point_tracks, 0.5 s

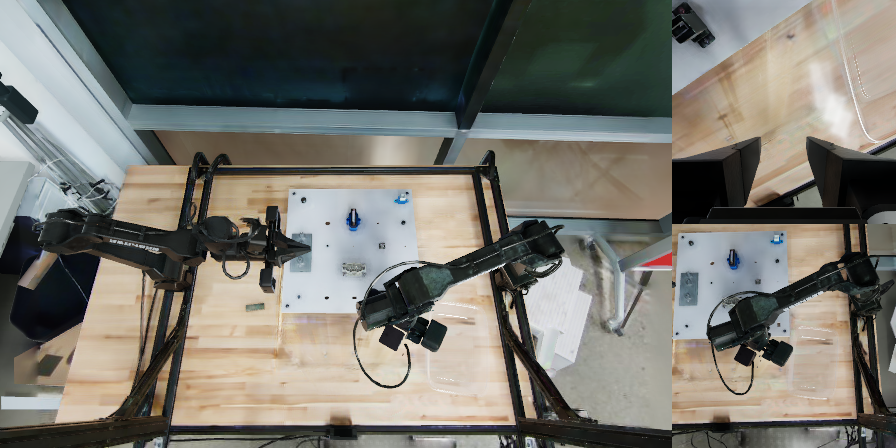R 149 252 877, 2 60 80, 85 41 -33, 36. Camera 1030, 0 -43 -90
0: (405.8, 309.6, 0.782)
1: (388.6, 324.9, 0.887)
2: (410.0, 336.8, 0.868)

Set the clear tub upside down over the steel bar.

0: (412.8, 322.5, 0.773)
1: (403.5, 333.5, 0.883)
2: (427.0, 340.4, 0.864)
